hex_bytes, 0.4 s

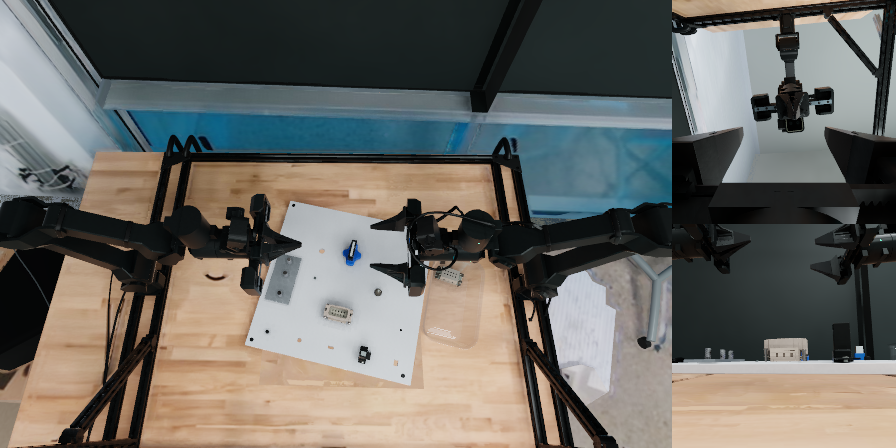R 76 768 310, -100 8 4, -5 -8 -100, 80. Camera 1022, 0 91 42, 100 0 0

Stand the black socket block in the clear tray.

98D9CE819859AFE8308CA
